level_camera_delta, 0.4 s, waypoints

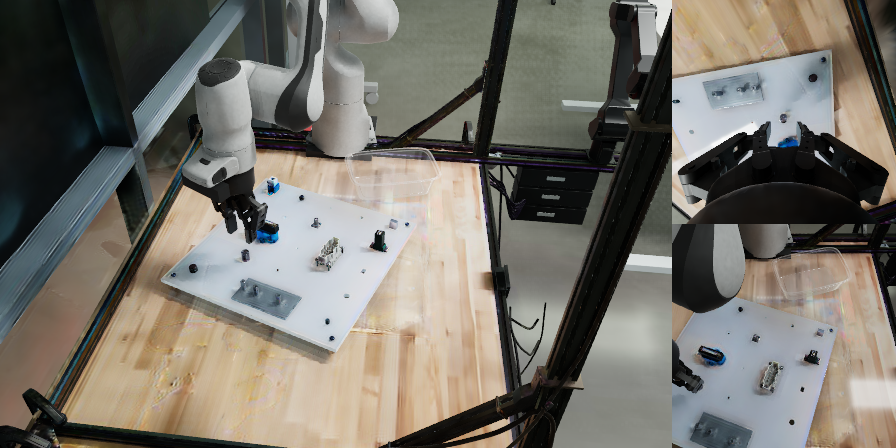R -181 734 881, 1 100 0, -80 1 60, 41. Camera 843, 0 63 77, 100 0 0

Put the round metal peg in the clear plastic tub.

R502552501500500500501
